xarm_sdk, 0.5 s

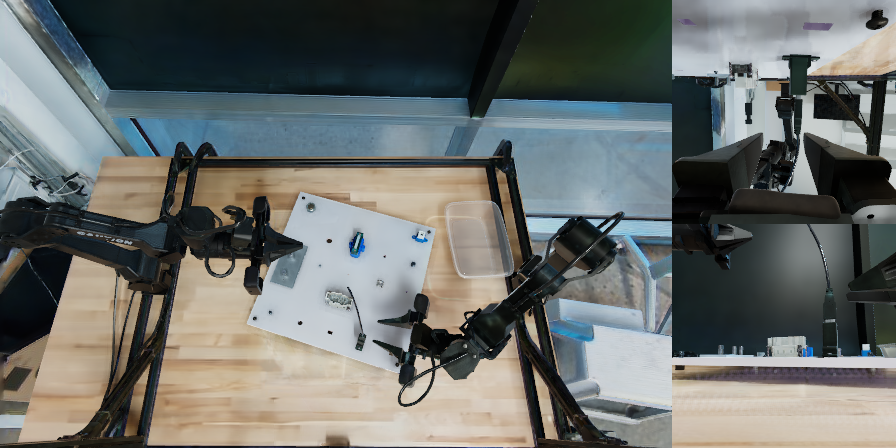R 373 129 112, 93 -27 -26, 28 96 -2, 39. Camera 465 299 1009, 0 -43 -90, -100 1 -1
arm.set_servo_cartesian([372.5, 128.9, 111.8, -176.6, 74.8, 167.0])
arm.set_gripper_position(414)

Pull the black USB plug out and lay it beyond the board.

arm.set_servo_cartesian([375.9, 141.2, 100.0, -176.3, 74.2, 166.5])
arm.set_gripper_position(399)
